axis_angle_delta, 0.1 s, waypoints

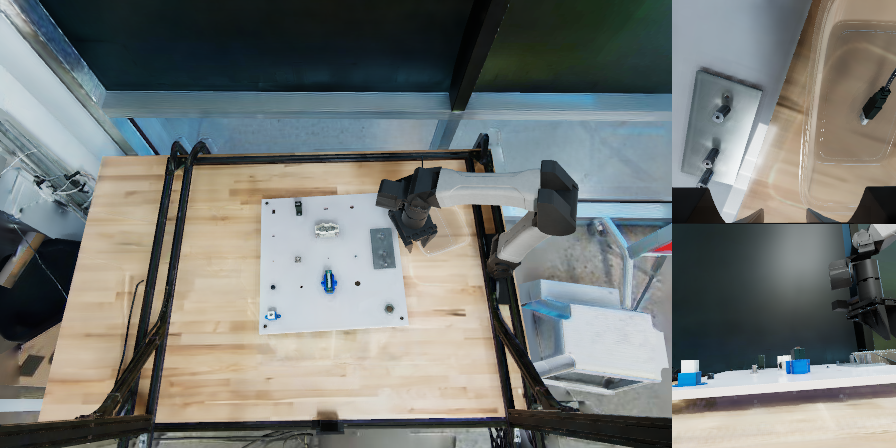R 229 -36 93, -2 1 -100, -93 -37 2, 36. Camera 432 317 1076, 0 -40 -92, -100 2 -1

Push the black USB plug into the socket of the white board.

position: -1.4 -2.6 0.0; rotation: -0.06 -0.30 0.95 5.9; gripper: 3.6
